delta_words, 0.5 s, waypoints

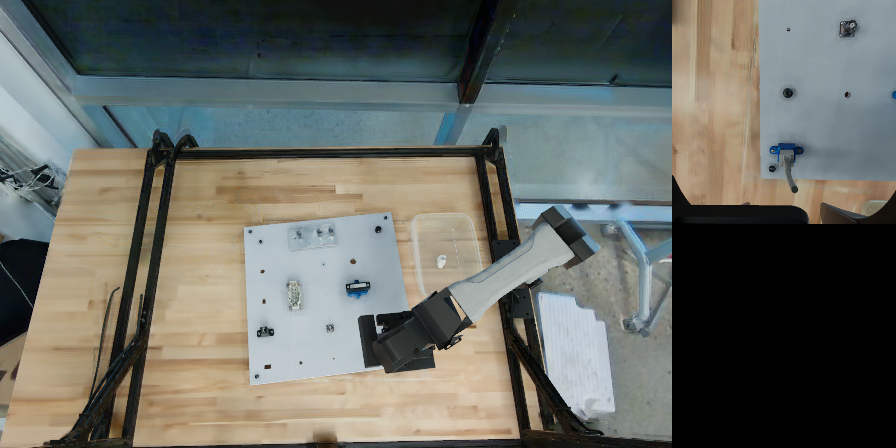R 178 940 129, -17 98 -3, -13 1 99, 61. Camera 1060, 1 92 39, 100 -1 0

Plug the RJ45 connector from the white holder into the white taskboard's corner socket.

R right 3 up 20 away 4 tipaway 1 cw 1 tipleft 3 close 2
